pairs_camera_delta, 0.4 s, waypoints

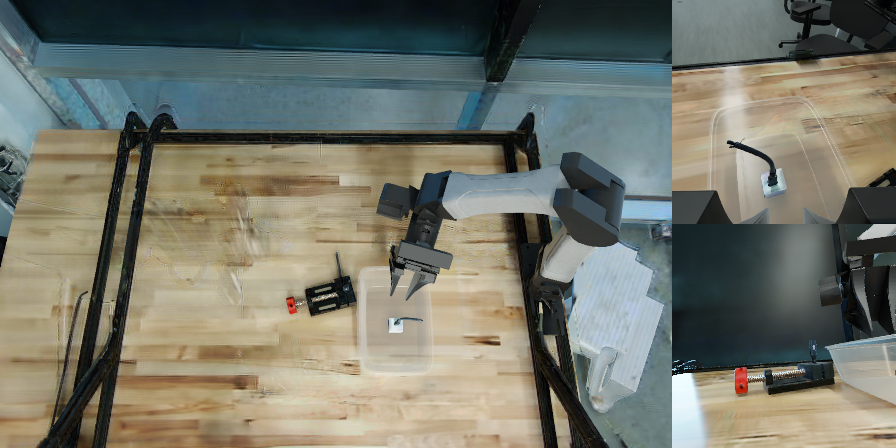R 127 136 1029, -27 95 16, -96 -27 -1, 29. Camera 1083, 1 -38 -93

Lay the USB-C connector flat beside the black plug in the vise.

position x=-6 y=+37 z=+24 rotation rx=-1.6 ry=+3.4 rz=-8.3 grip=-1
